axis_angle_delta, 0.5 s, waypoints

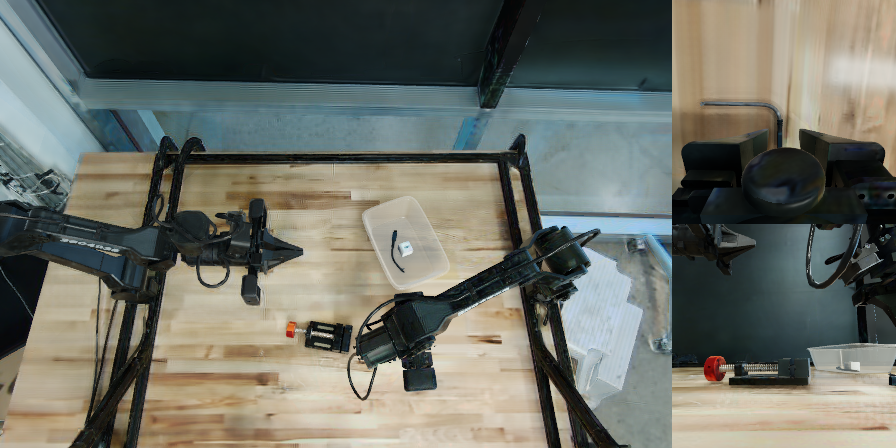R 305 135 67, -15 0 -99, -6 100 1, 29. Camera 468 304 1028, 0 -43 -90, -100 0 0

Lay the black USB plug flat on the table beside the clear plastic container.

position: -5.1 0.9 4.3; rotation: 0.05 -1.00 0.01 18.2; gripper: 4.5
